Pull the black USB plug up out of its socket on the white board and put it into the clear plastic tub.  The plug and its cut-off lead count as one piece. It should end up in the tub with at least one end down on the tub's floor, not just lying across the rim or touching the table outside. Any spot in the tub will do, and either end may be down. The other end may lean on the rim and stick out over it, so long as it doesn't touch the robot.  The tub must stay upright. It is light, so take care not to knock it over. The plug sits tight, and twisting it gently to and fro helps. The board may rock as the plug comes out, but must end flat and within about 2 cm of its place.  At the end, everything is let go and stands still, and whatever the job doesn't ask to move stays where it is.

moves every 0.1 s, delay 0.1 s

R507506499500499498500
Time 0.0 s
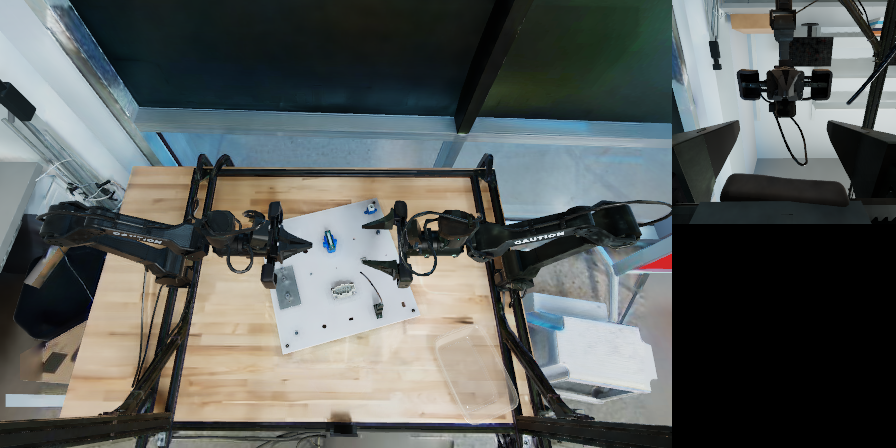C564 R517684330400507501498499400080

R514513497501497496500
R524525493501494493500
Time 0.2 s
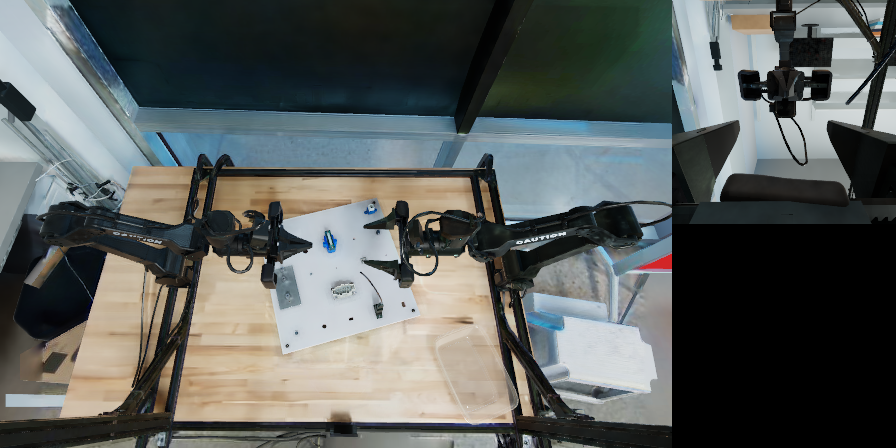C564 R520686330400509500500499400080

R531533490501493491500
R533542486502492490500
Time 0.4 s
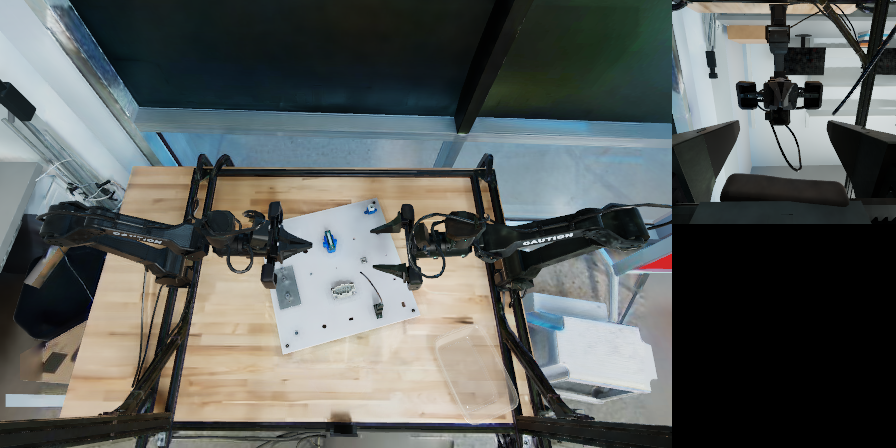C564 R524690328401513497503499400080

R533545482502491489500
R529548478502491489500
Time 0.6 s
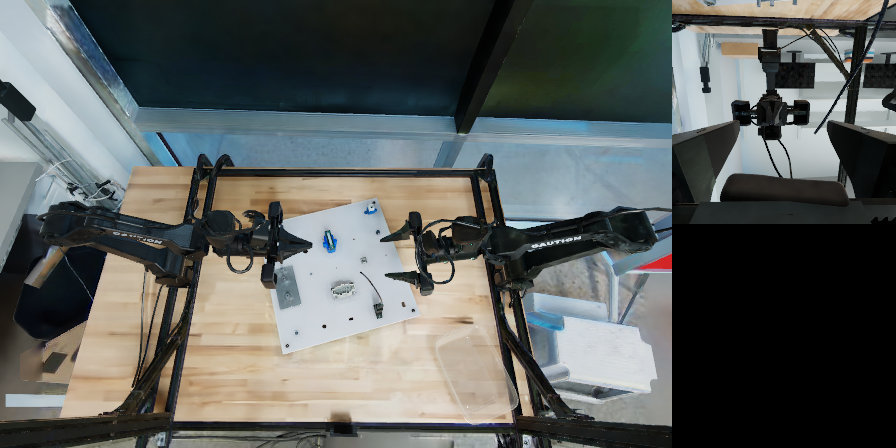C564 R533701324403522490510501401080

R526549477502491488500
R519547477502492489500
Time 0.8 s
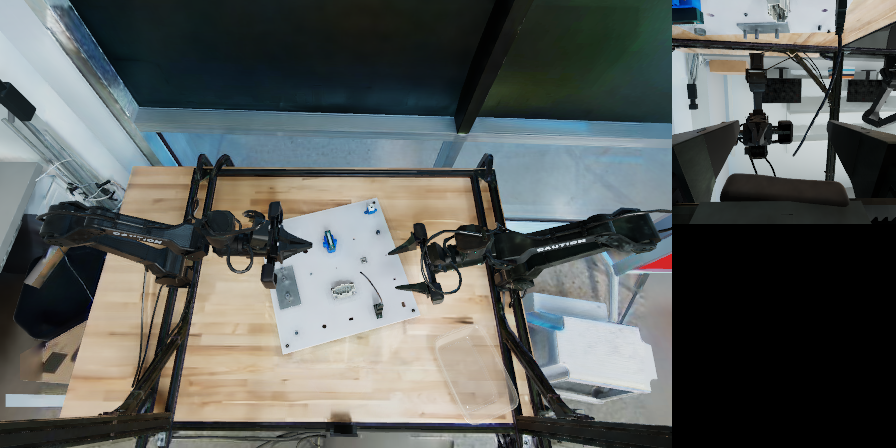C564 R538711319406530484517501401080

R514545478502492490500
R507537481501494492500
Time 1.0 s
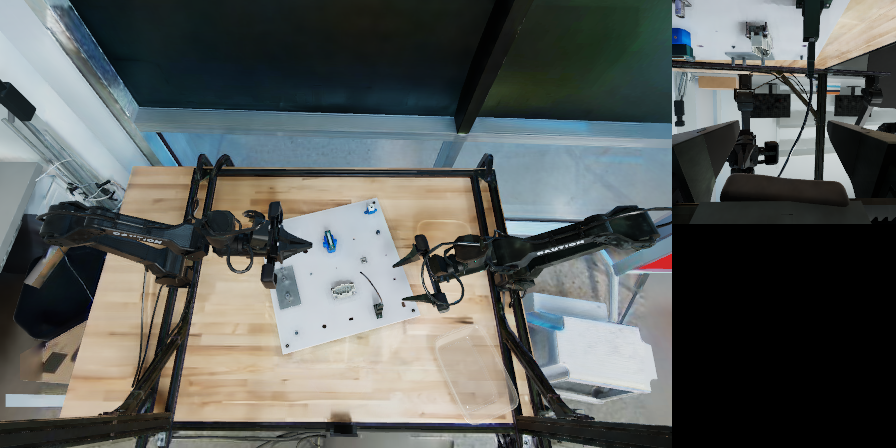C564 R541718316409536480521500402080

R502530485501495494500
R499519490500497496500
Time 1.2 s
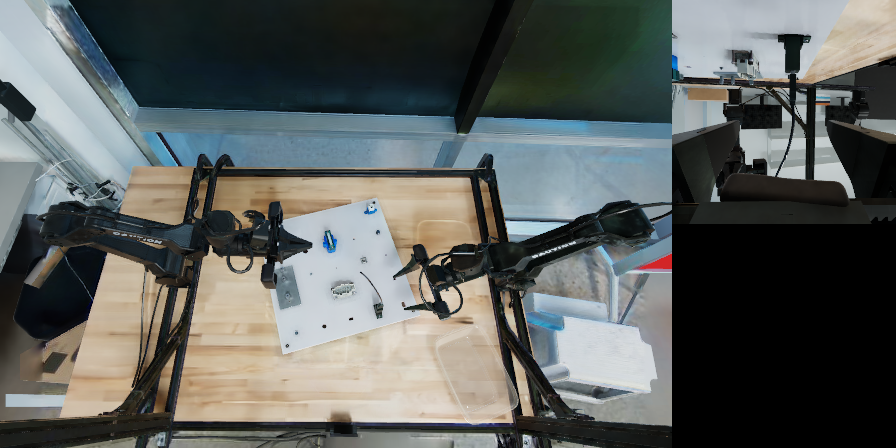C564 R542726312412541476526500403080

R498511494500498497500
R498505497
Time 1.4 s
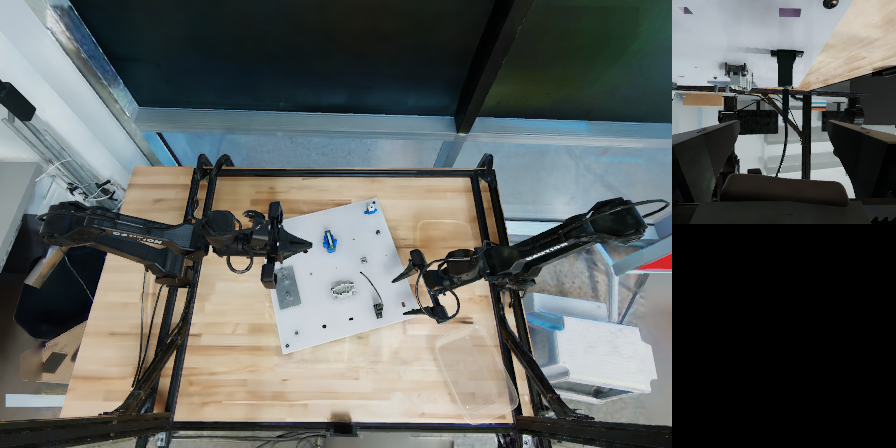C564 R542729311413543476527500404080

hold
hold
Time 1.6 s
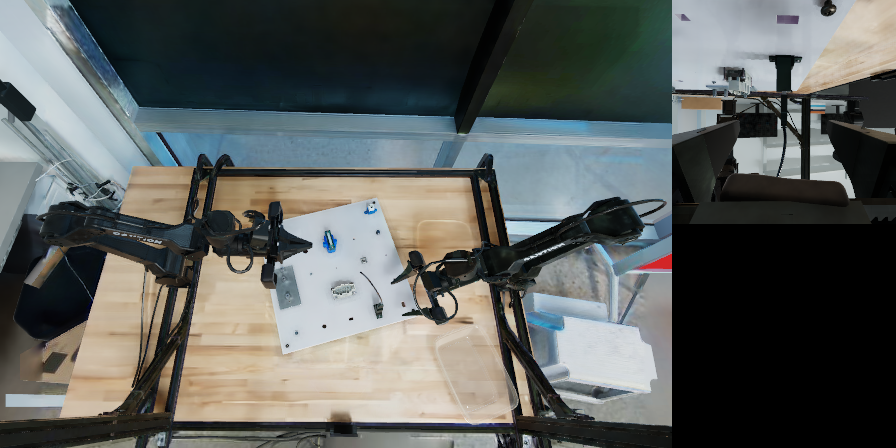C564 R542729310414544475527500404080

hold
hold
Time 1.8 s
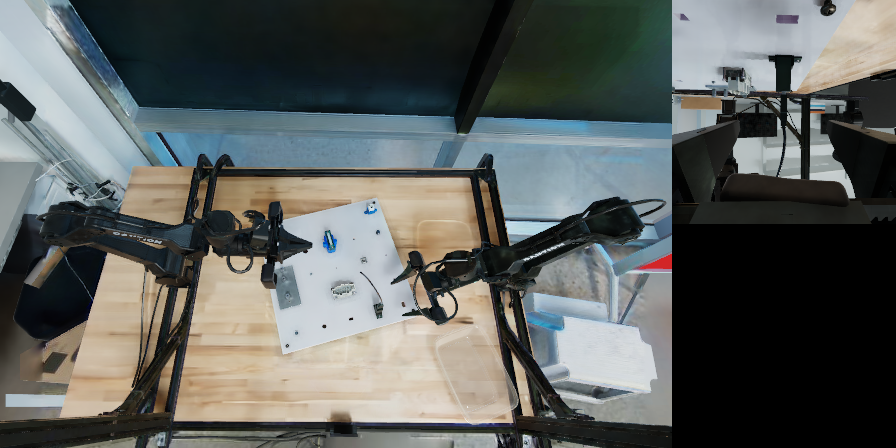C564 R541729310414544475527500404080

R491504498500500500476
R483509496500500500476
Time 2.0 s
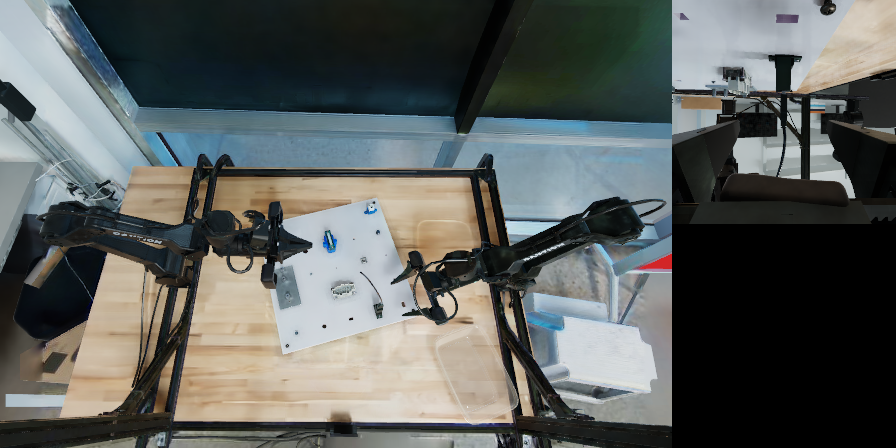C564 R540730310414544475527500404072

R481509495500500501485
R484507495
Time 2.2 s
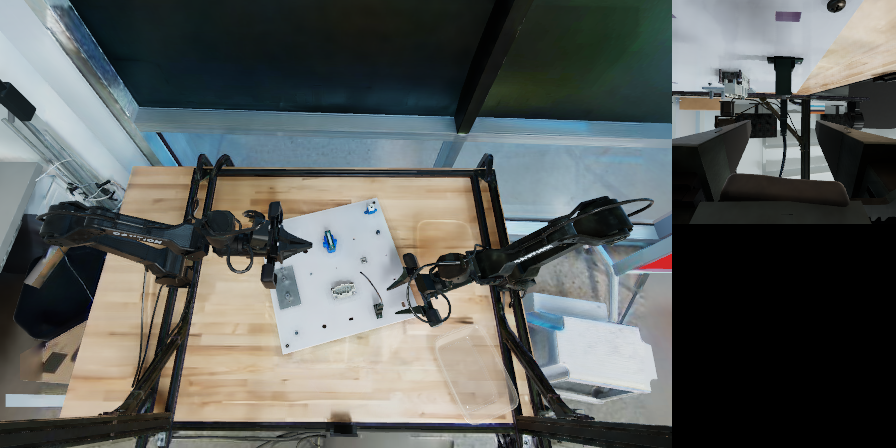C564 R536732309414543475528500404057

R488506497
R493504498
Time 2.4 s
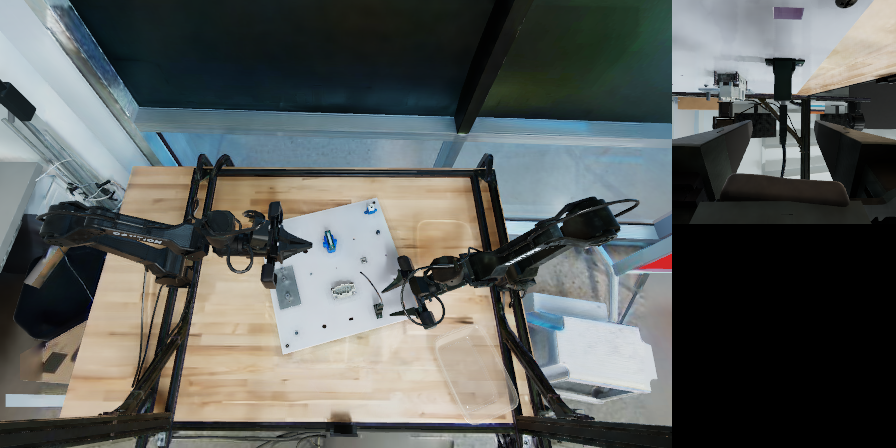C564 R534733308413543475528500404057

R494503499500500500484
R494503499500500500484
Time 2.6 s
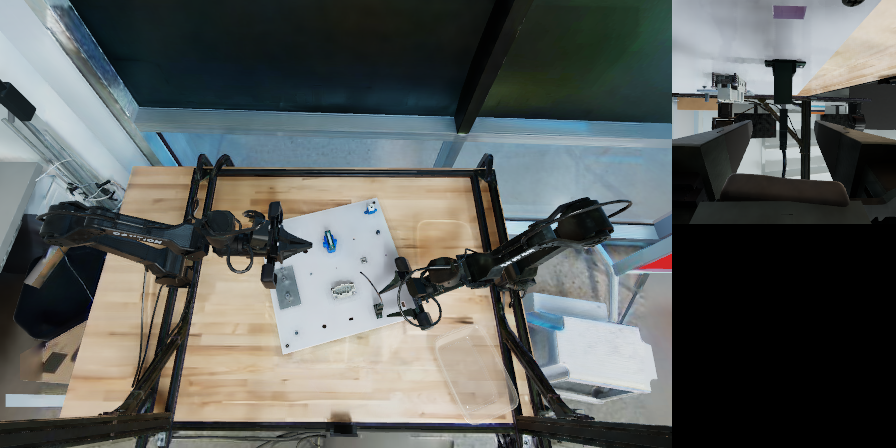C564 R533734308414543475528500404054

R494503498500500500490
R494503498
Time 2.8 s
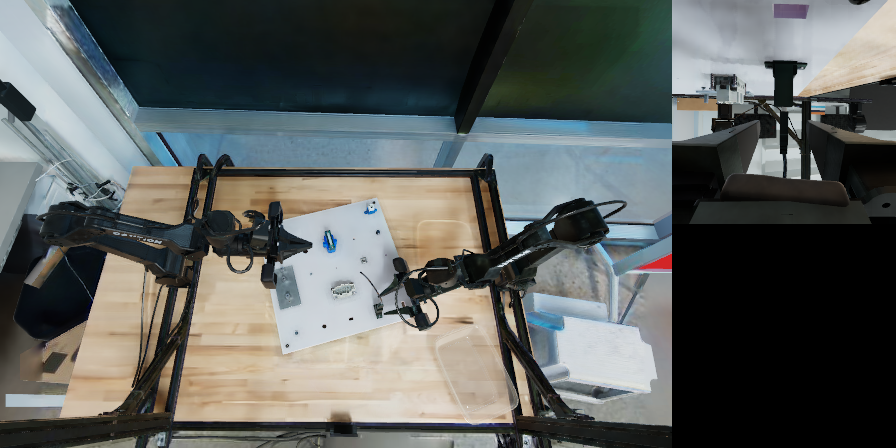C564 R532735308414543475528500404041

R494502498
R496502499
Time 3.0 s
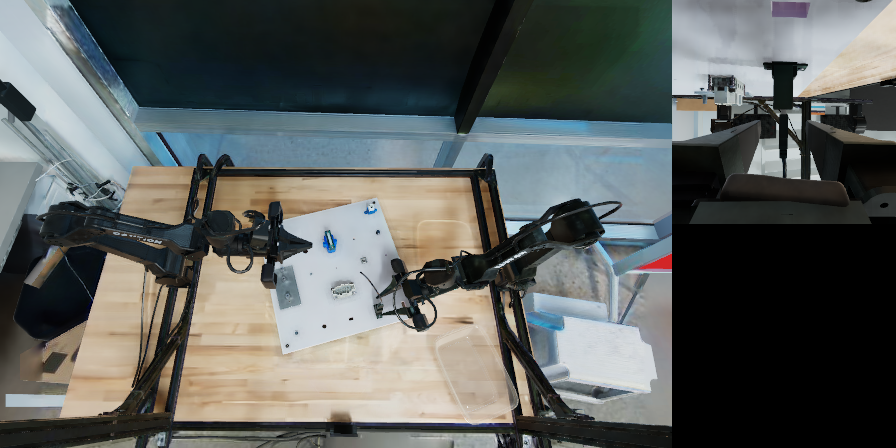C564 R530735307413543475528500404041

R497501499500500500488
R497501499500500500488
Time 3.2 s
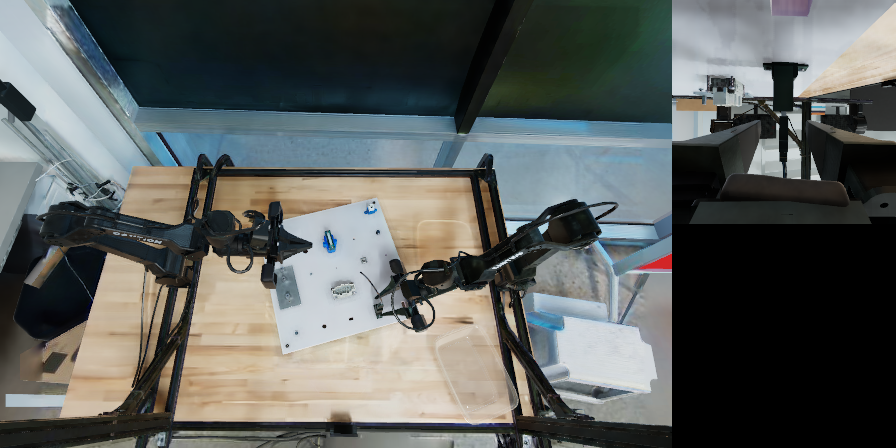C564 R530736307414543475528500404037

R498501499500500500465
R499501500500500500470
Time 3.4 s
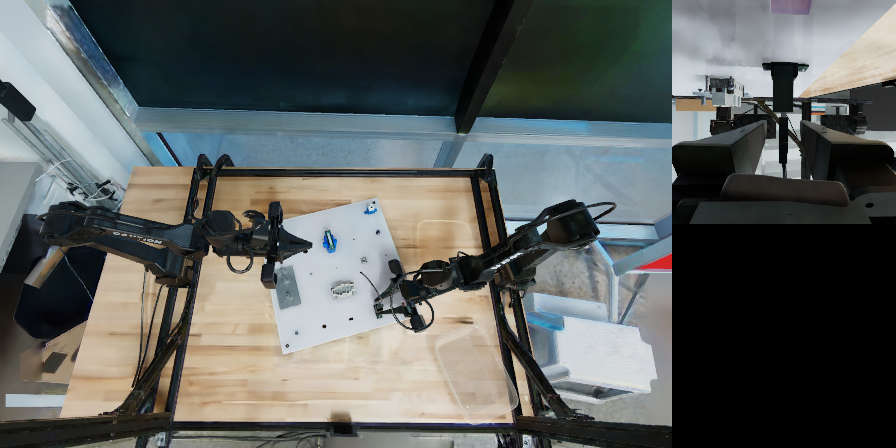C564 R529736307414543475528500404017

R500500500500500500484
R500500500500500500494
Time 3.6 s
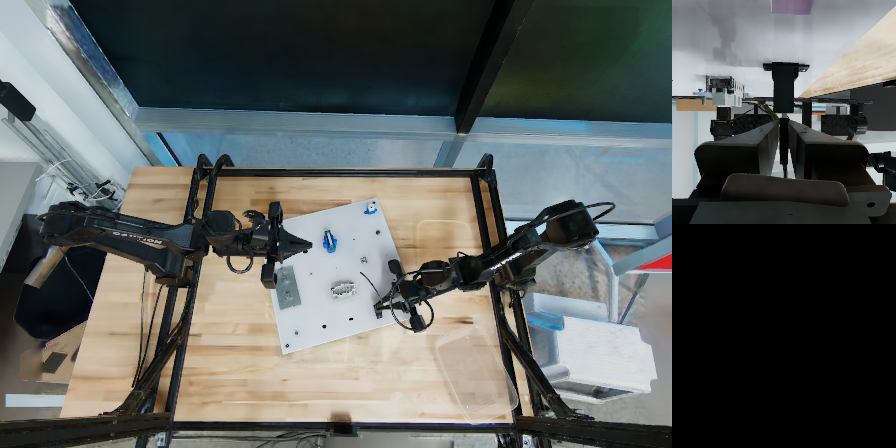C564 R529736307413543475528500404007

R500500500500500500494
R500500500500500500494
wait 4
R499497500500497500494
R499495499500494500494
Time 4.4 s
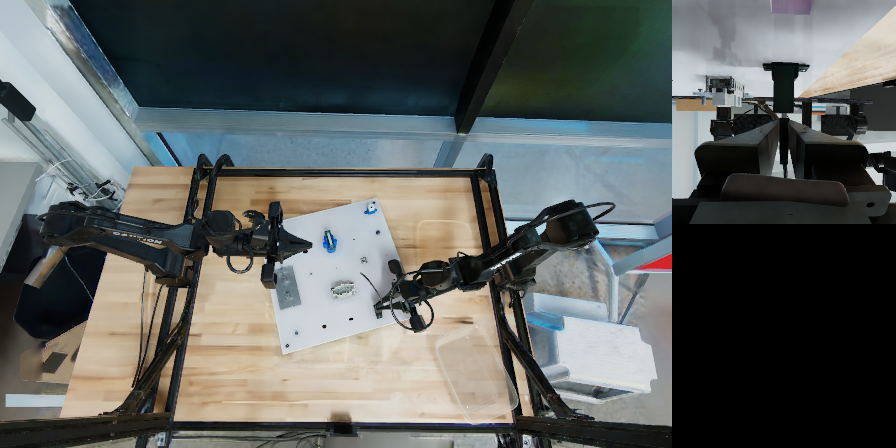C564 R529736307414544474529499404007

R499494499500499500494
R499494500500505500494
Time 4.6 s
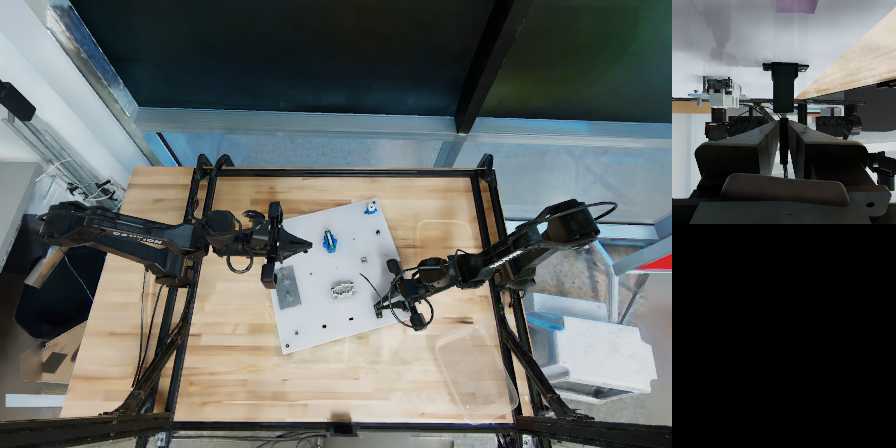C564 R530736307415545472531500405007

R498494500500507501494
R498494500500507502494
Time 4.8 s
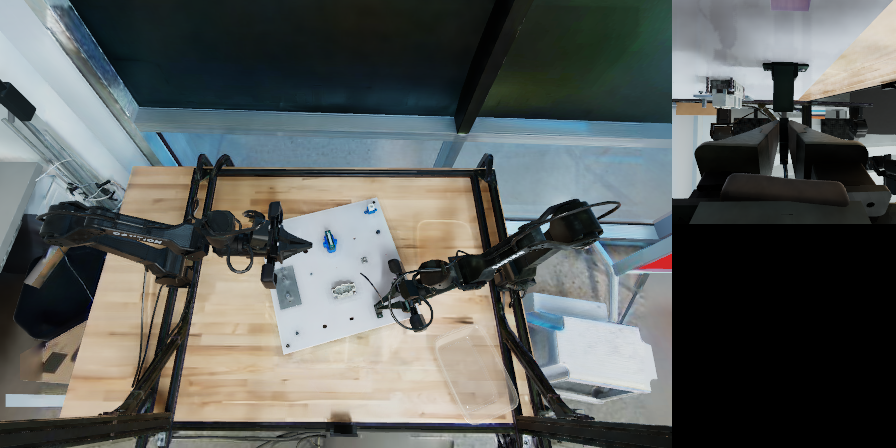C564 R530736307414546477526499403007

R498493500500501502494
R499493499500495501494
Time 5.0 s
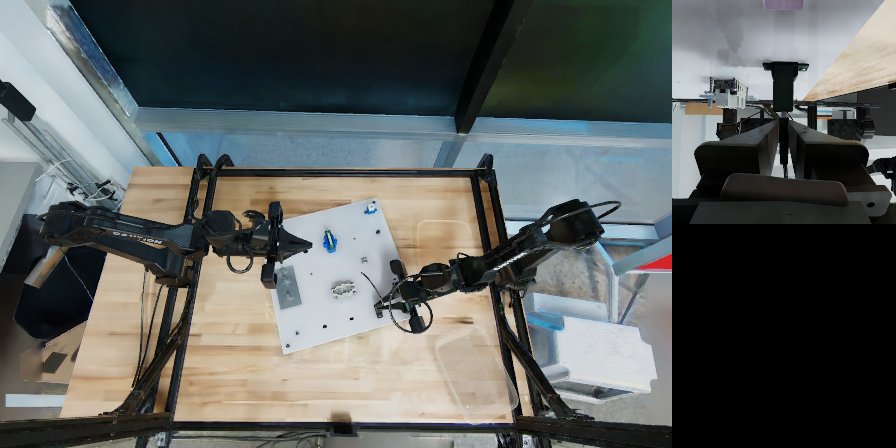C564 R530736307414546480523500403007

R498492498500493502494
R498492497499494502494
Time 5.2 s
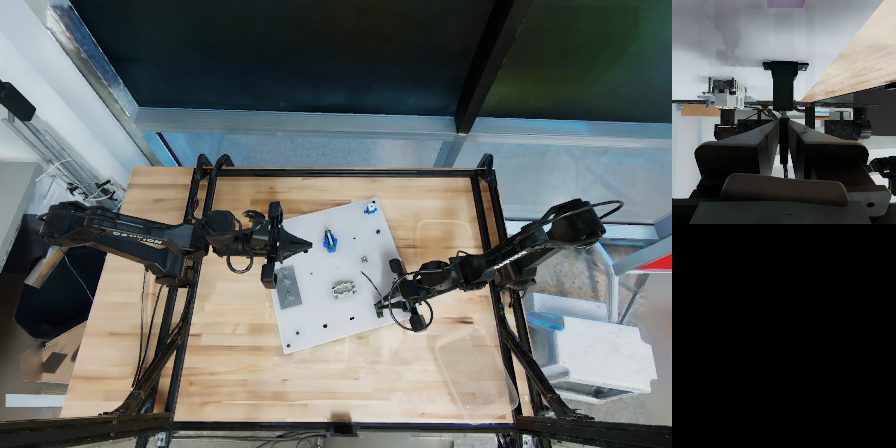C564 R530735308415547476527500404007

R498492499499499502494
R497491499500502502494
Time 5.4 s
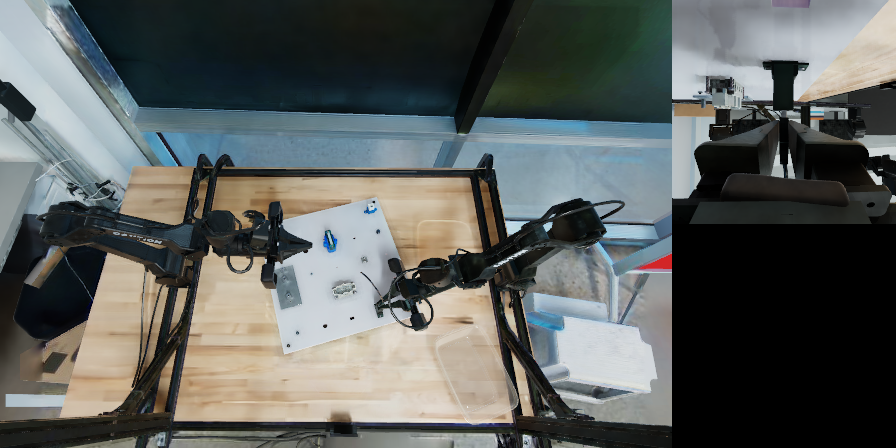C564 R530735307415547474529499404007

R498492498500502502494
R498491499
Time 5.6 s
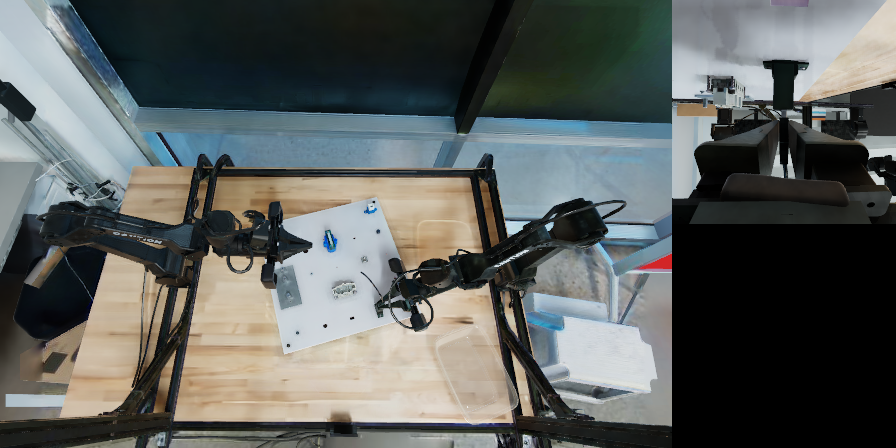C564 R530735308415547476527500404008

R498489499
R497487498
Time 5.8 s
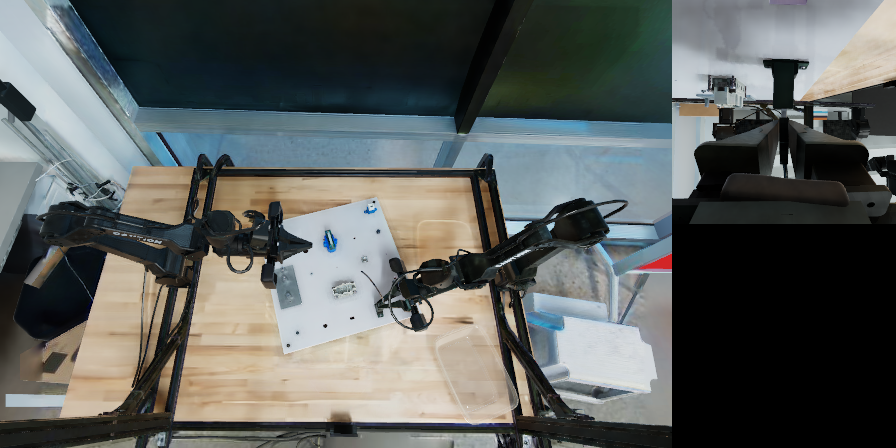C564 R530734308415547476527500404008

R497489498
R497492499
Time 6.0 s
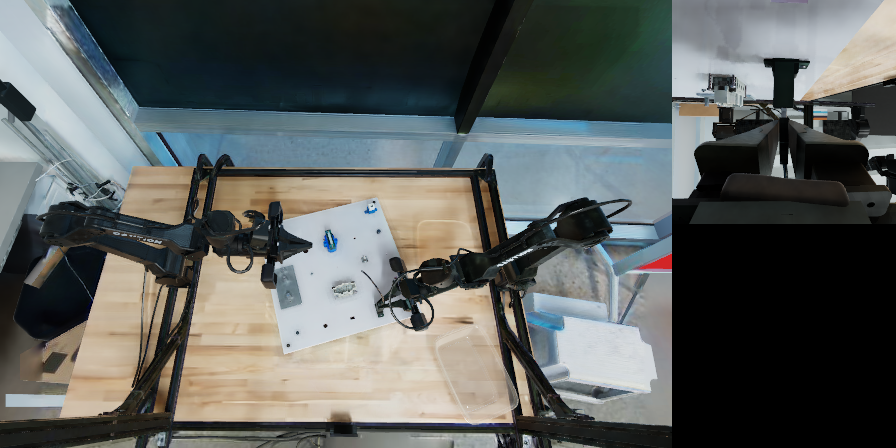C564 R530733307415547476527500404007

R498494499
R498493499
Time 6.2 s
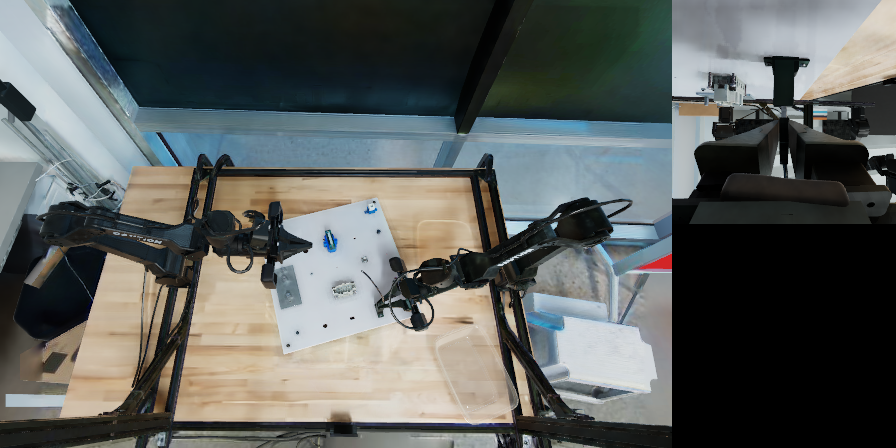C564 R530733307415547476527500404007

R497493498
R498494499
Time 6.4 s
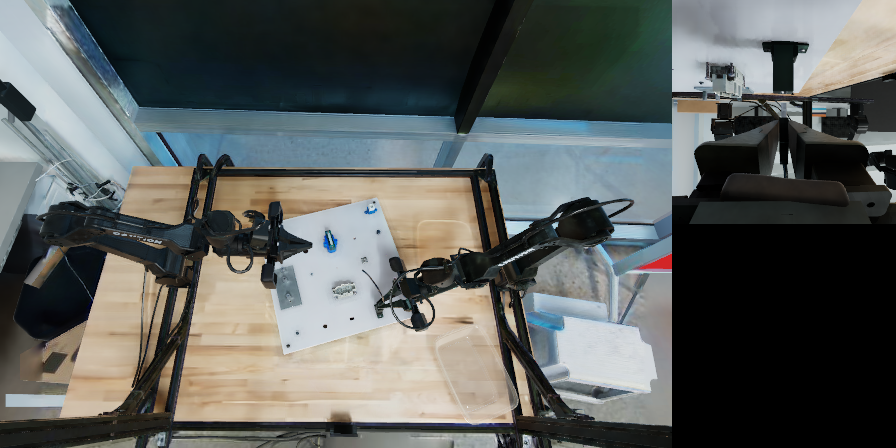C564 R529730307414544475528500404007

hold
R501502500
